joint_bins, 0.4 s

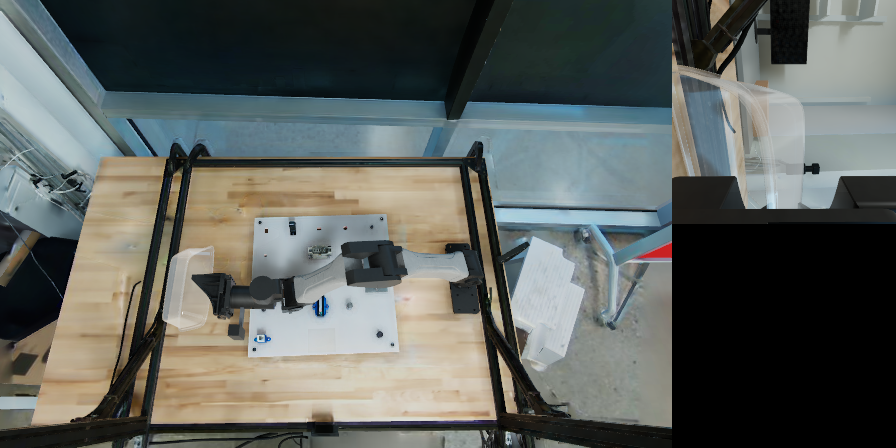R joints 8 152 102 53 9 -91, 694 28 114, 100 -1 6, -6 1 100, 21. Camera 367 296 1072, -2 -40 -92, -100 1 1

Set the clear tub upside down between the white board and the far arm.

128 108 120 82 128 132 156
